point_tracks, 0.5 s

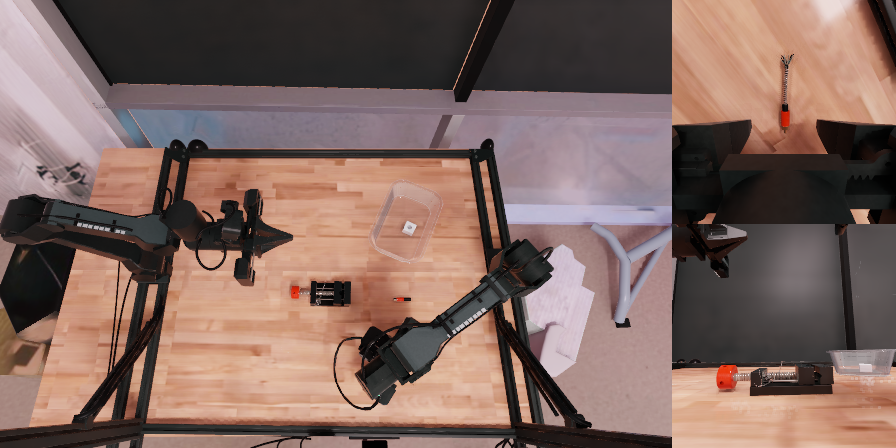R 131 321 944, -2 40 92, -58 74 -34, 71. Camera 1025, 3 -40 -92
0: (401.4, 357.6, 0.834)
1: (402.9, 346.2, 0.959)
2: (382.0, 379.9, 0.929)

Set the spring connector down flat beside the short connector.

0: (401.1, 358.3, 0.852)
1: (402.4, 346.7, 0.978)
2: (382.0, 379.8, 0.947)
